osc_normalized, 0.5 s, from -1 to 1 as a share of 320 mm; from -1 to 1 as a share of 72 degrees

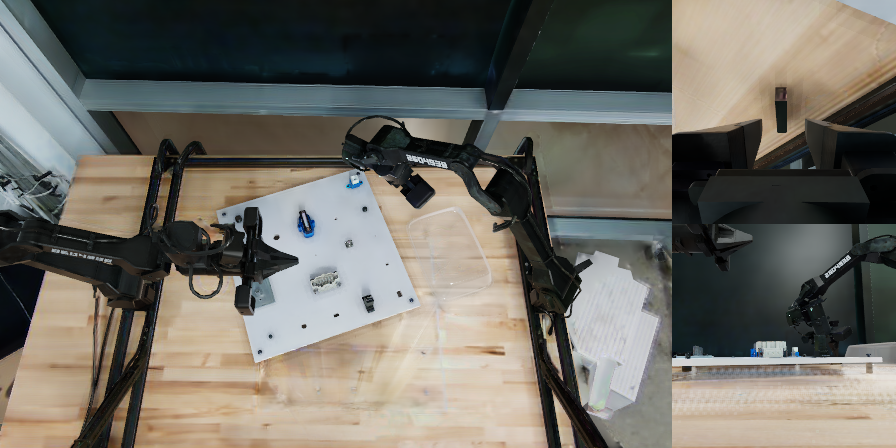R 295 -301 38, -38 -31 -87, 63 -78 0, 35. Camera 451 293 1053, 2 -42 -91, -100 -1 -1

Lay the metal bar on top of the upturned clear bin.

[-0.027, -0.020, -0.063, 0.004, 0.001, 0.000, 1.00]
